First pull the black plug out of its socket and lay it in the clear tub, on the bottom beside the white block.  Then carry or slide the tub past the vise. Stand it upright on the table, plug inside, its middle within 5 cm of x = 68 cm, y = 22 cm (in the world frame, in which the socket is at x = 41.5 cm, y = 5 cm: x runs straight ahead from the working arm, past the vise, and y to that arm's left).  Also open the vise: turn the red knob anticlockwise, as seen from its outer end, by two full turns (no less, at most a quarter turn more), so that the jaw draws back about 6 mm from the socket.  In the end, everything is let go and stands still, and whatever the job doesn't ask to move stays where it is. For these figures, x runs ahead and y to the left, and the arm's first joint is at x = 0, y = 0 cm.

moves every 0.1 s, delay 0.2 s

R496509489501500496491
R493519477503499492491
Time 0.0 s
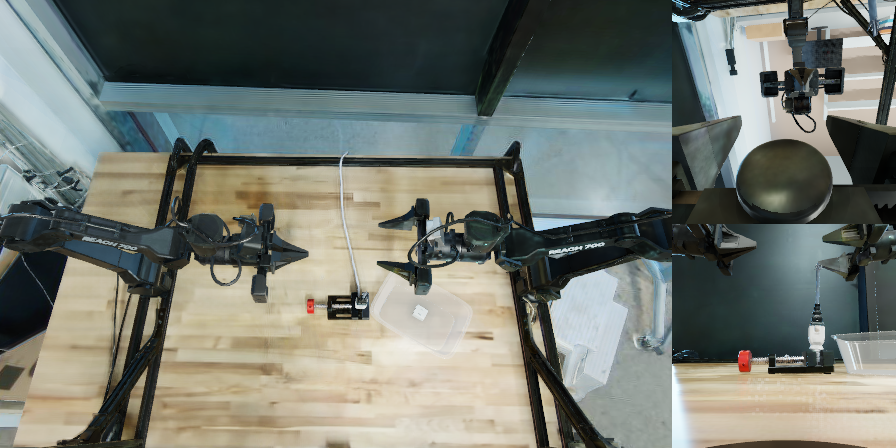C565 R517694326400507507492493401080

R492522475503499491495
R492524477503500491490
R491526478502500491490
R492526480502500492494
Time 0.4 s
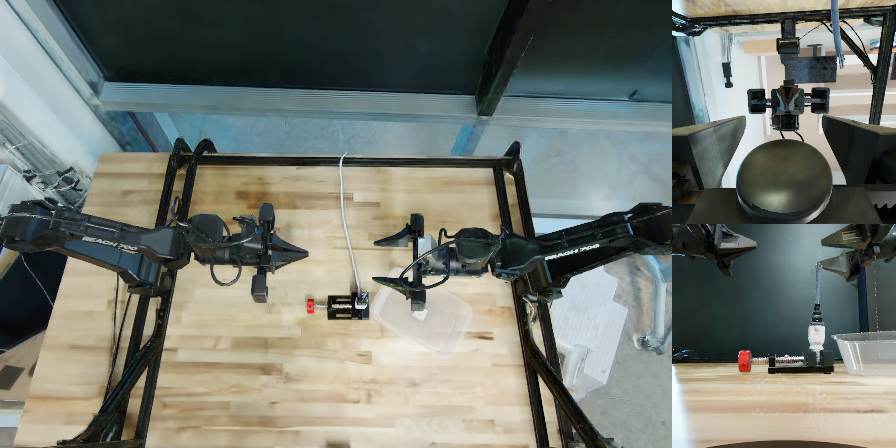C565 R514702317402517506494497400068

R493529485502500493489
R494533489501501493489
R494533493501501494493
R495532496500501495489
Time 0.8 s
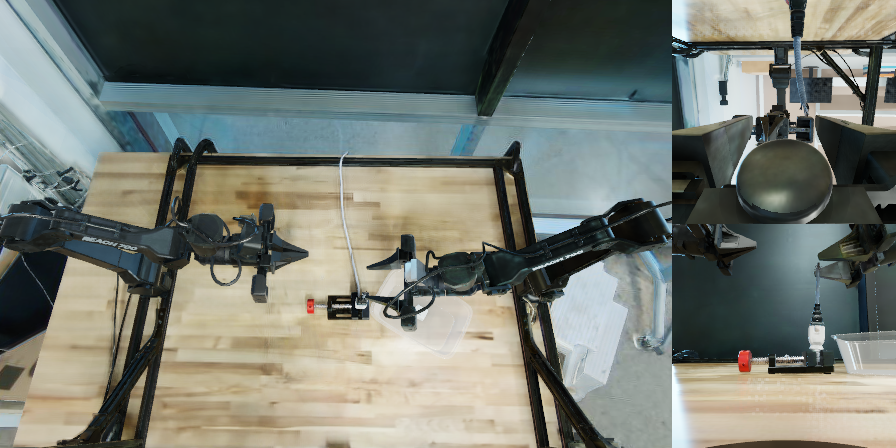C565 R511713311404527507493501400053

R497529498500502496490
R498526499500502497494
R498521500
R498513501
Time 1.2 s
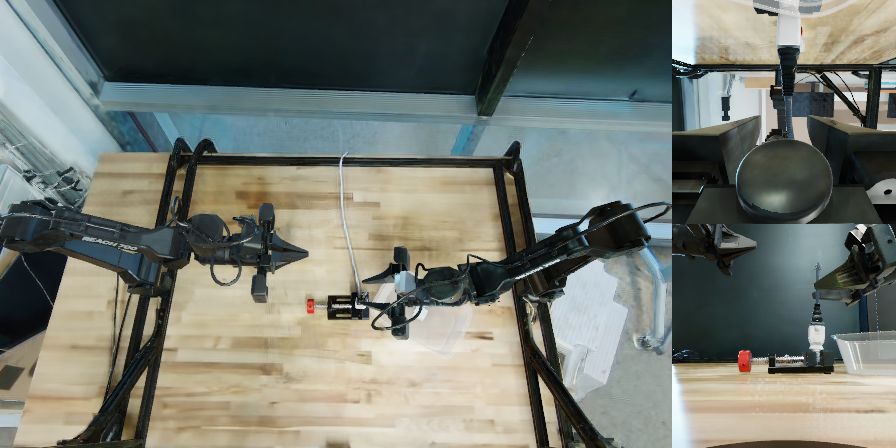C565 R510725309406533509491501400043

R499511500500500499500
R500511500
R500511500
R500509500
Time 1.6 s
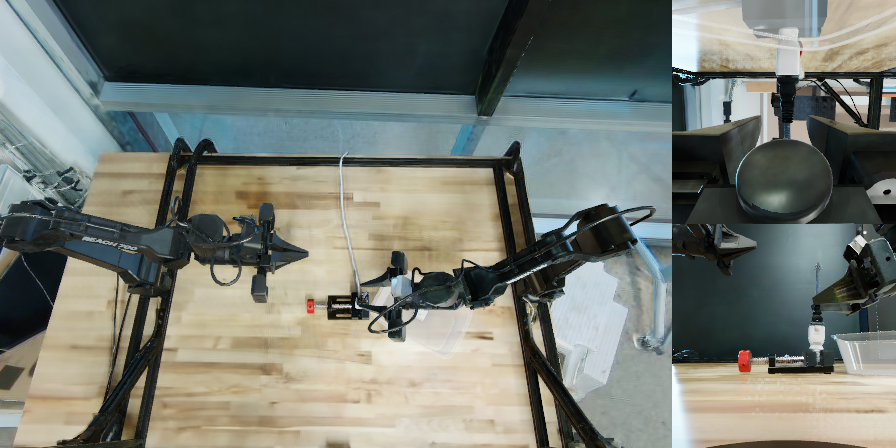C565 R510729309406533509491502400043

R500507500
R500507500
R500507501
R500507500
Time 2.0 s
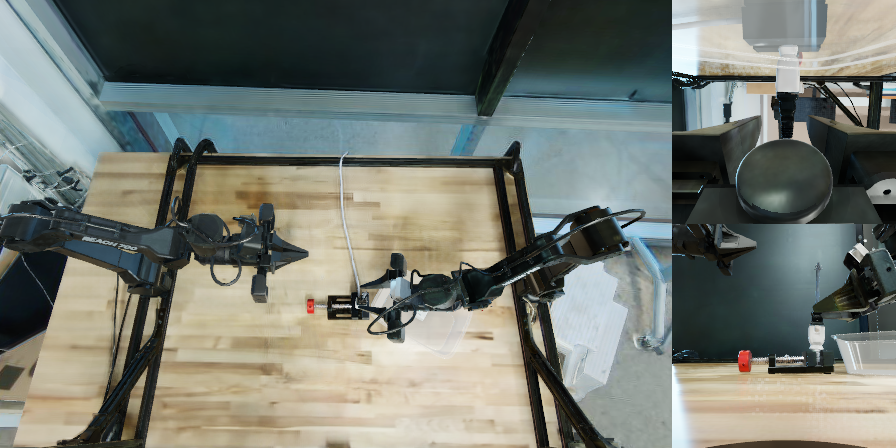C565 R510732309406533509491502400043

R500505500
R500503500
hold
hold
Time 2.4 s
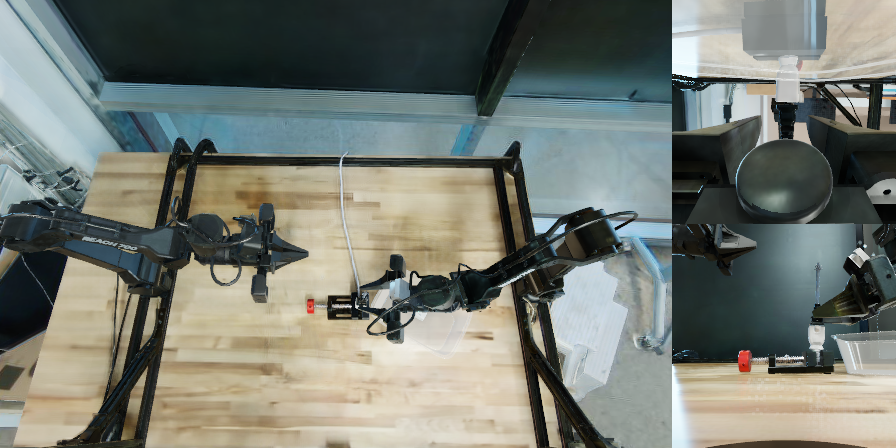C565 R510734309406533509491502400043

hold
R499502500500500499483
R498502500500500499483
R498501499500500499464
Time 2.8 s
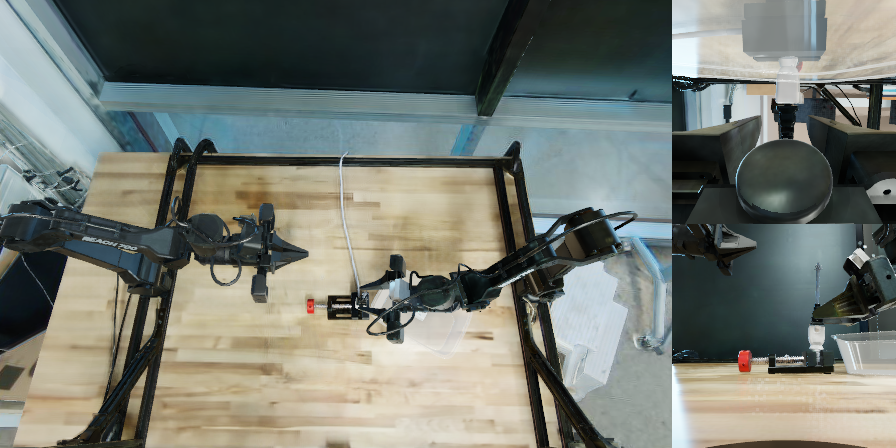C565 R510734309406534509491502400036

R499500500500500500472
R500500501500501500485
R500500501500501500487
R500500501500500500487
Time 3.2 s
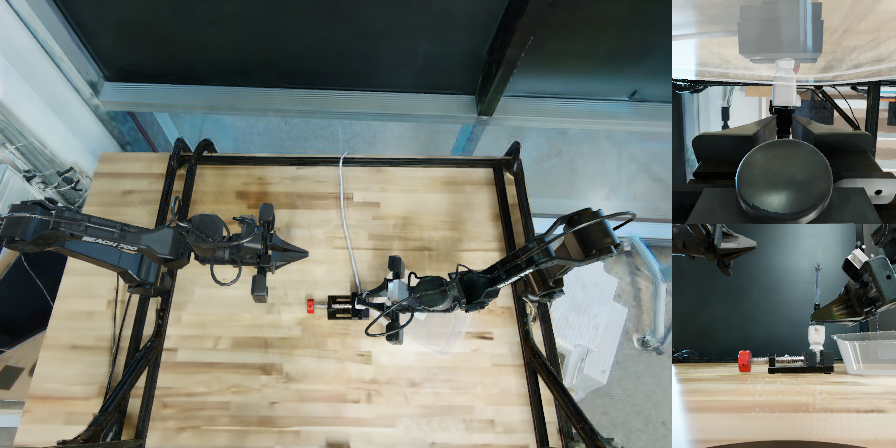C565 R509734309406534508492501400013

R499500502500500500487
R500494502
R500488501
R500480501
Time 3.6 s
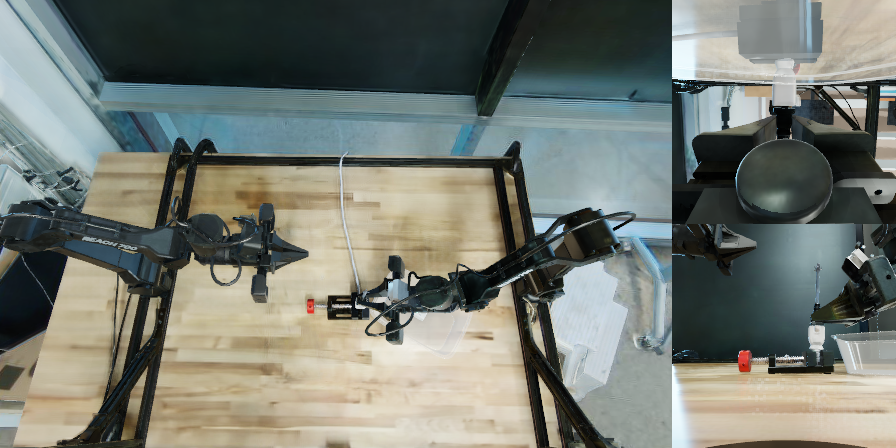C565 R509734309407535508492501400013

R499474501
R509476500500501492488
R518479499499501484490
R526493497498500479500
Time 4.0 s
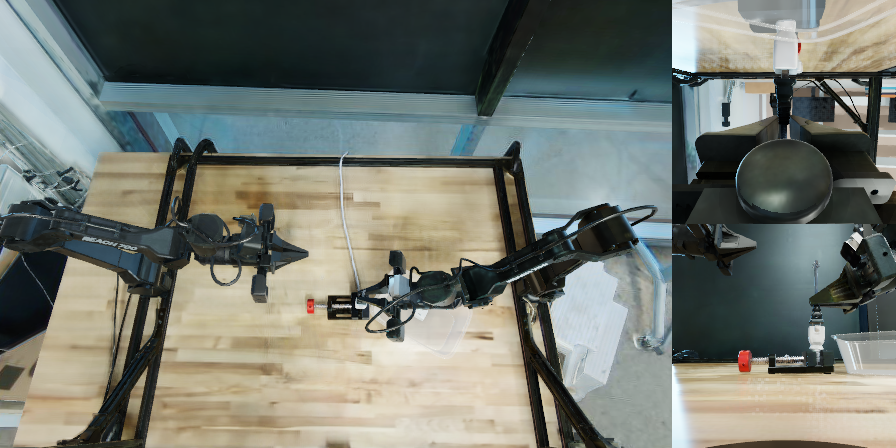C565 R509724309407535509491501400001

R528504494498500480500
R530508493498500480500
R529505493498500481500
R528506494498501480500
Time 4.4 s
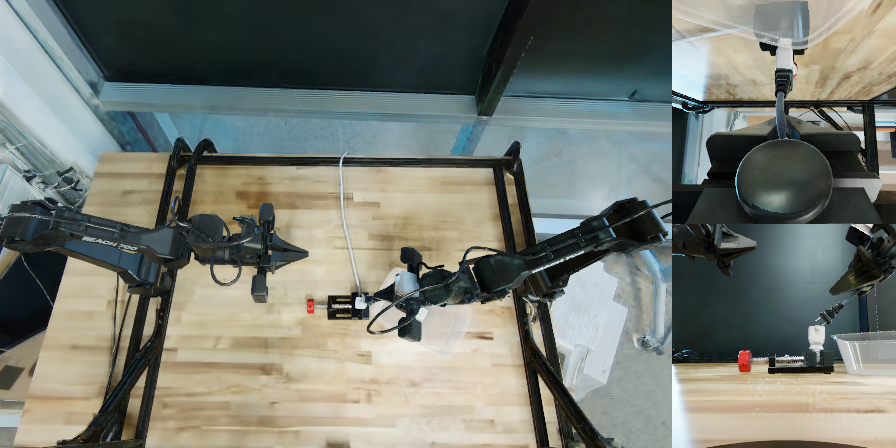C565 R520724307421561508490501400000

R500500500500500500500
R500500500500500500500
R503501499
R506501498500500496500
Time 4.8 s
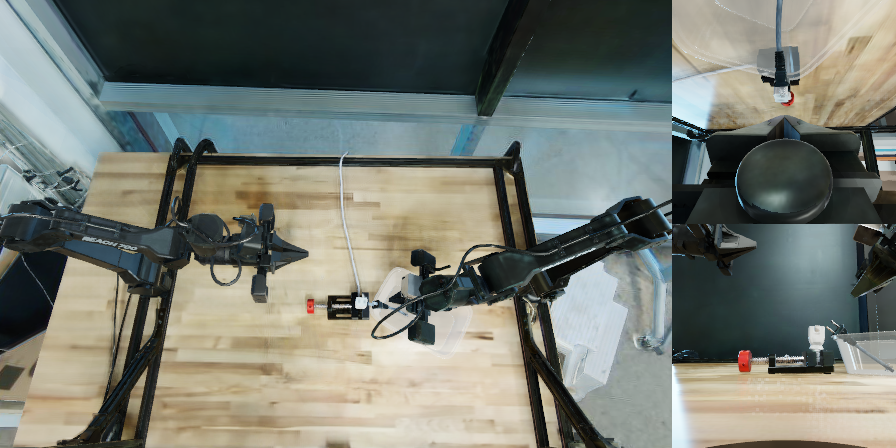C565 R524724306427568508491501400000

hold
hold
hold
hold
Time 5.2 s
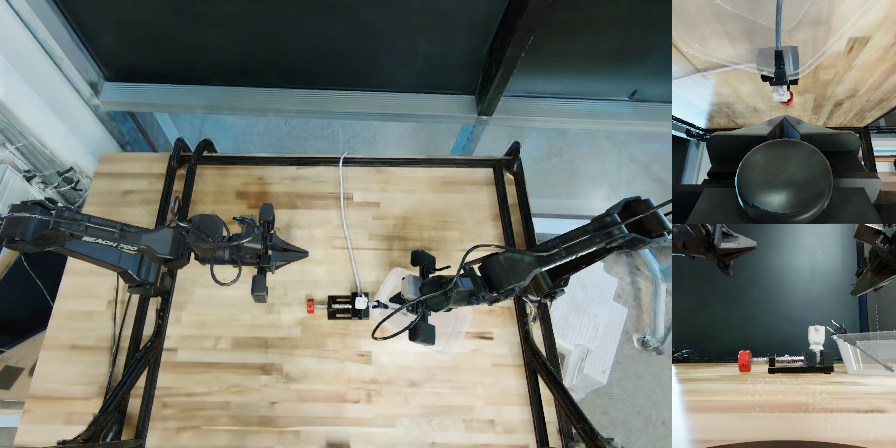C565 R526725306431572508490501400000

R504510501503504498514
R506517500505507496513
R507519499506507496510
R504510500503504498500
R503508500502503498514
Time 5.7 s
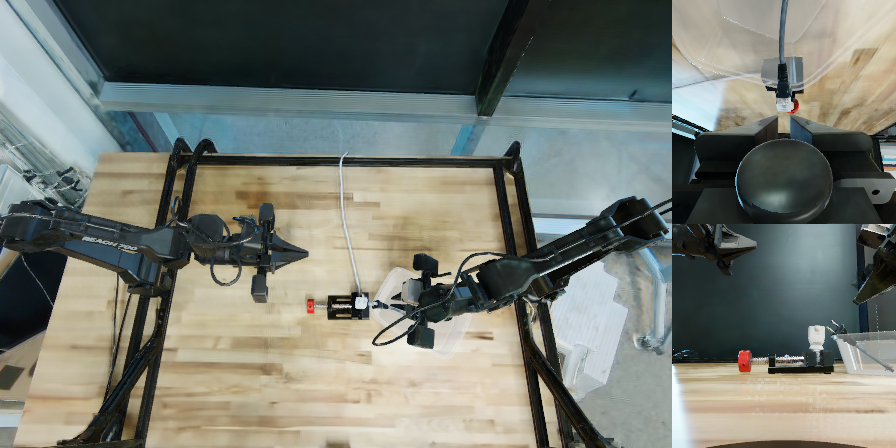C565 R528729306434573516483507402012

R503509500503504498513
R504509499503504498508
R502506500502503499500
R502506500502502499500
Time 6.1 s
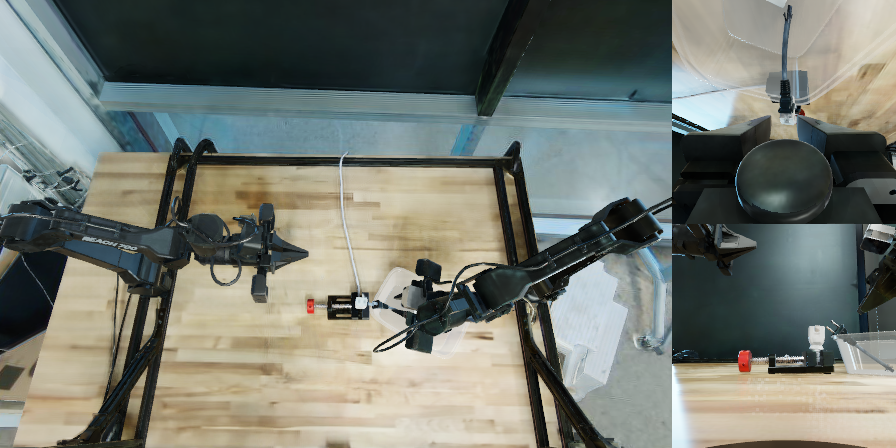C565 R529733305437574522479512403025

R502506500502502499500
R502506500502502499500
R502506500502502499500
R502504500
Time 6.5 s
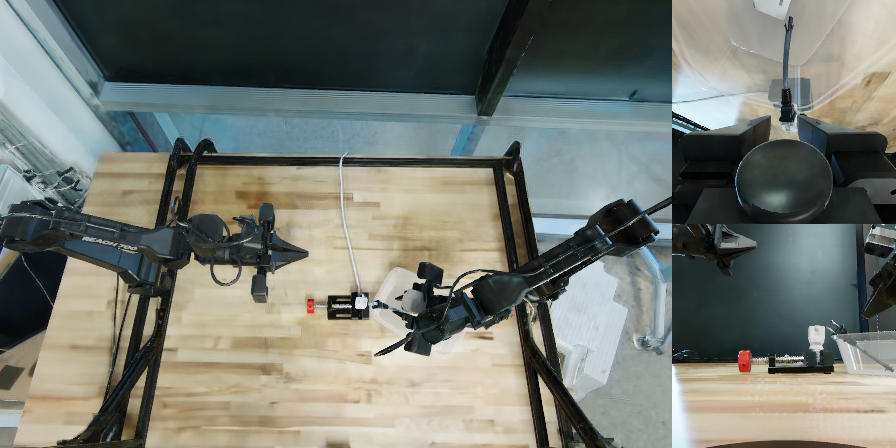C565 R530735305438574526477515404025

R501502500
hold
hold
hold
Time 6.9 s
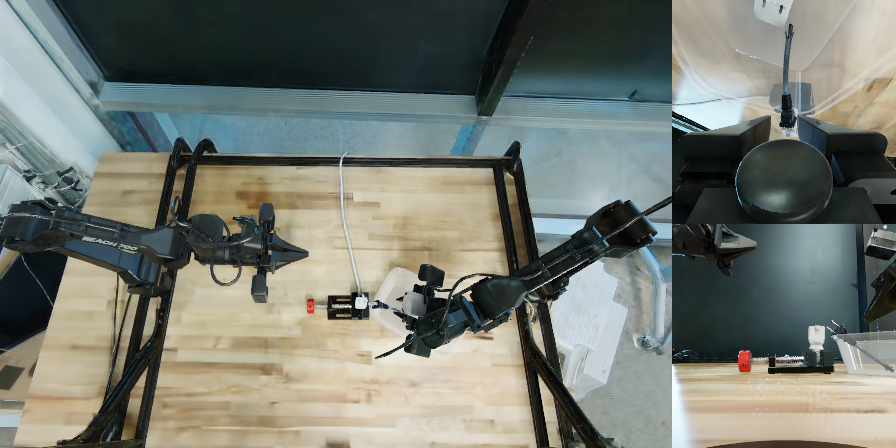C565 R531736305439574528476516404025

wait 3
R498502500
R497504500
R496505501
R497505501
R497505501
R497504502
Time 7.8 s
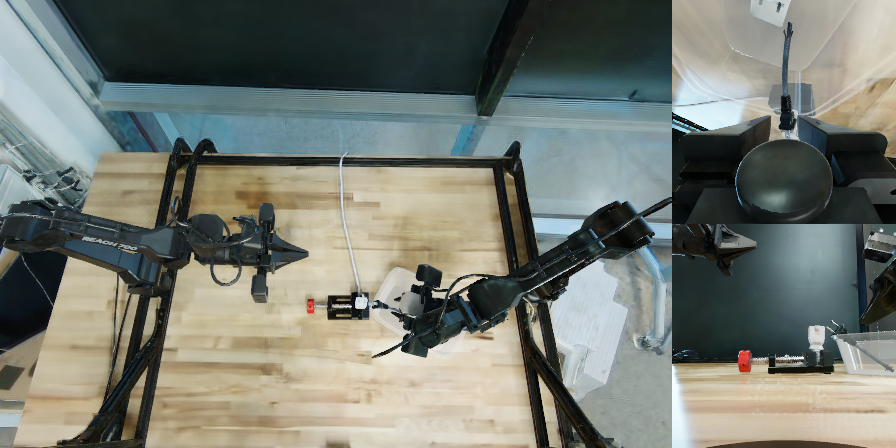C565 R529737306439574528476516404025

R496504502
R496505502
R497505501
R497505501
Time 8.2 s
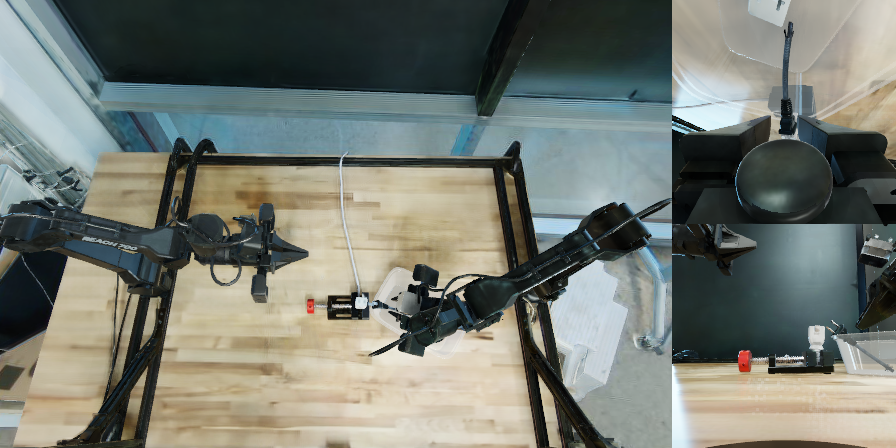C565 R528739306439574528476516404025

R497506501
R497504501
R497505502
R496504501
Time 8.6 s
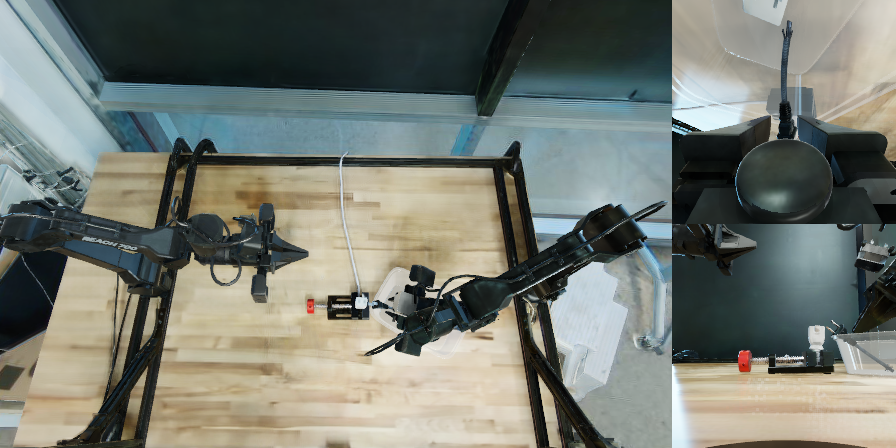C565 R526741307439574528476515404025

R496505502
R496505502
R497505502
R498504501
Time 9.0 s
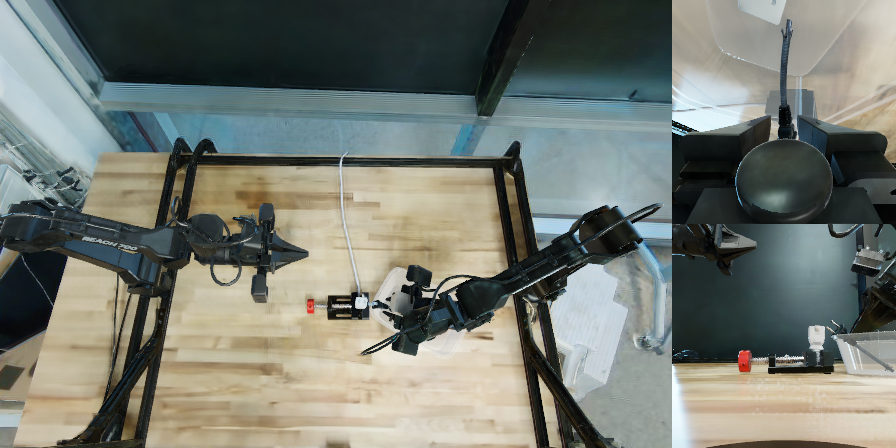C565 R525742307439574528476515404025

R497503501
R497504502
R498502501
hold
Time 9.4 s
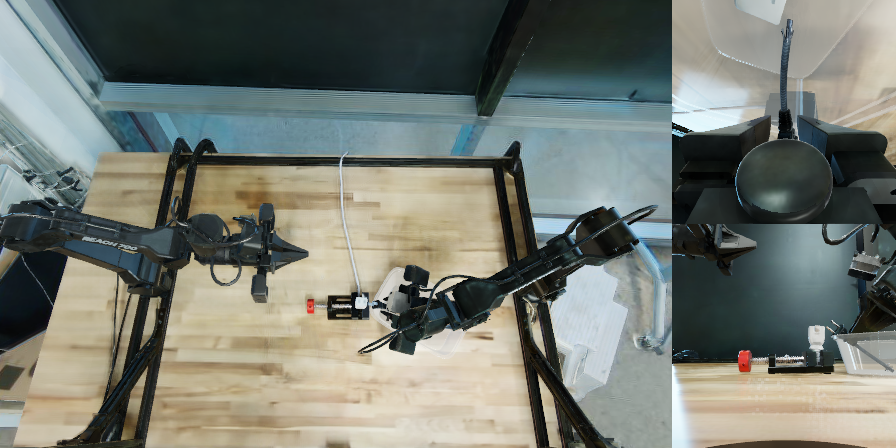C565 R524744308439574528476515404025

hold
hold
R500500500500500500475
R501500500500500500475
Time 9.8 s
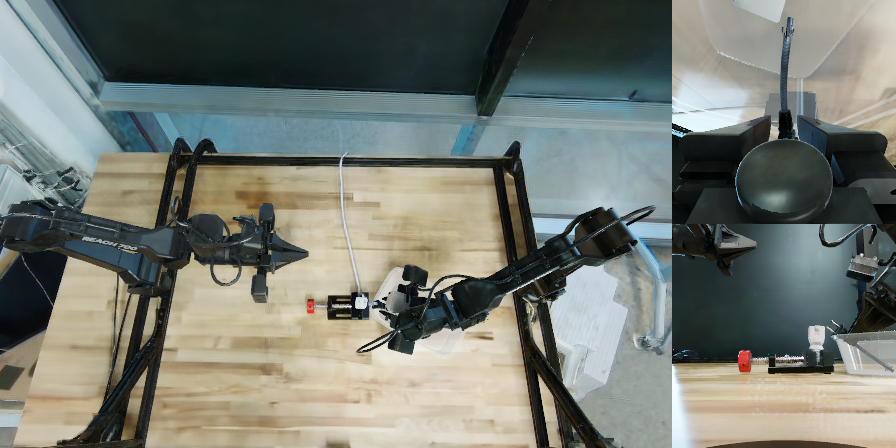C565 R524744308439574528476515404025

R500500500500500500486
R500500501500501500486
R500500501500501500486
R500492501
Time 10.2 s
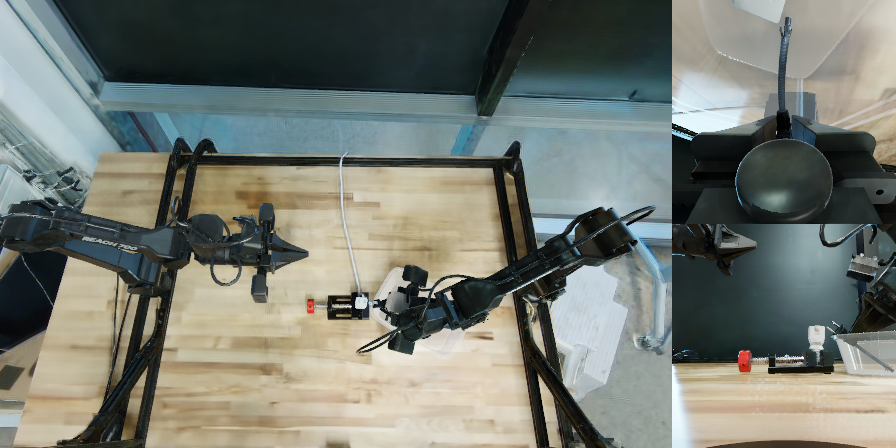C565 R524744308439574528476516404014

R500484500
R503481500497503497490
R505484500495506494490
R508492500492510491490
